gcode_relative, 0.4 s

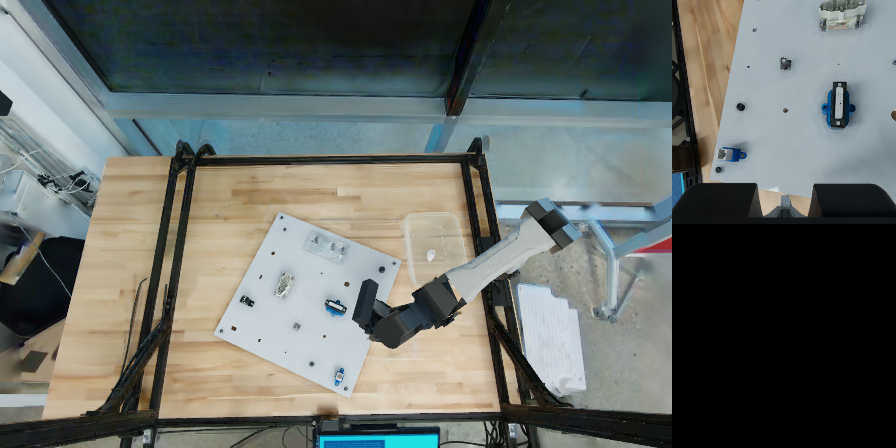R 352 192 122, 60 2 -80, -29 -92 -25, 7. Camera 450 305 1063, -1 -39 -92, -100 1 1

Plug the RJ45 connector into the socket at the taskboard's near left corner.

G91 G1 X27.8 Y33.1 Z-2.0 A2.4 B-2.1 C-1.5 S0.0
